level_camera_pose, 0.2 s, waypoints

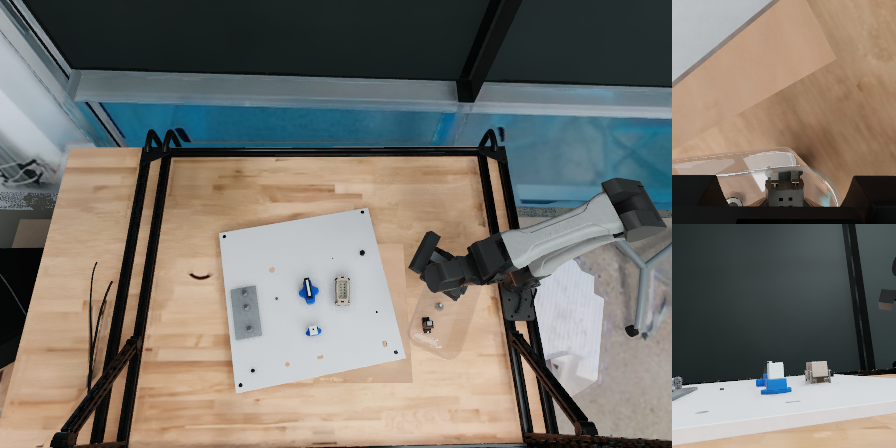R 291 1037 298, -25 94 24, 48 -9 87, 30. Camera 1072, 2 92 40, 100 -2 0
R573759324475594524548491587030

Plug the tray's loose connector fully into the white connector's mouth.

R573751324474594523548492587000
